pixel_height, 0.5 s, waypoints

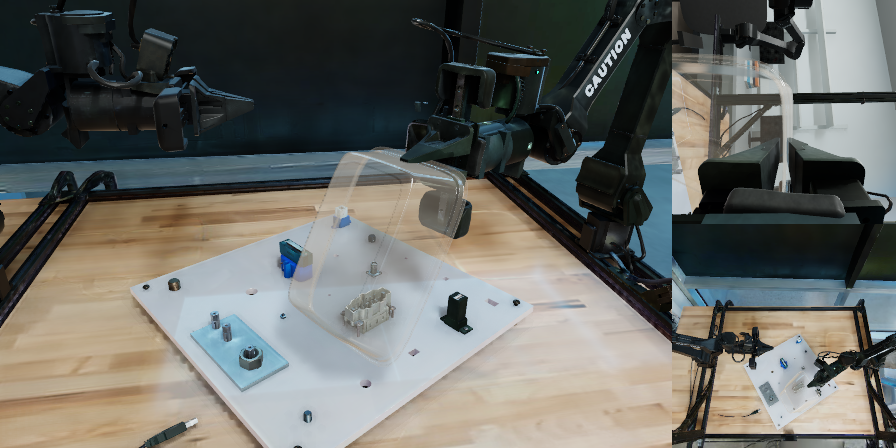R 77 174 486, -76 -7 -65, 5 -100 5, 5. Camera 415, 0 45 89, 100 0 0

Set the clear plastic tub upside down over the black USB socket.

R404177228500500500495
